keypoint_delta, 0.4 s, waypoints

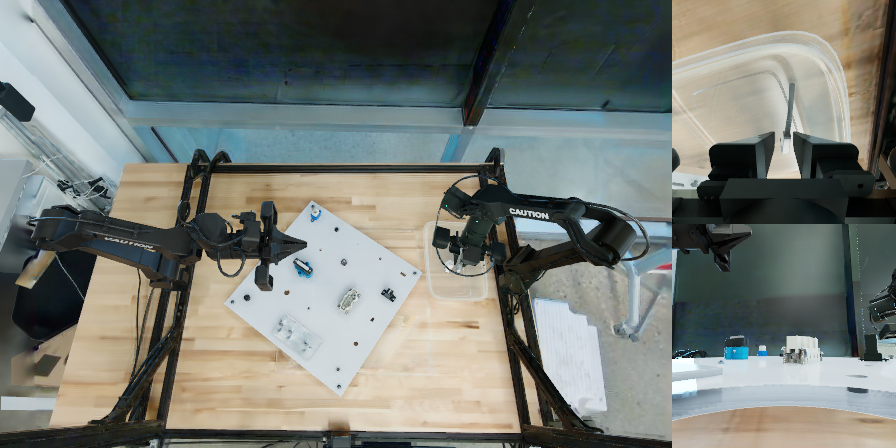R 328 1006 350, -10 93 -34, 96 0 -29, 19. Camera 1027, -1 91 42, 100 2 0

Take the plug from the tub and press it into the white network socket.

R499505497504501500496501502
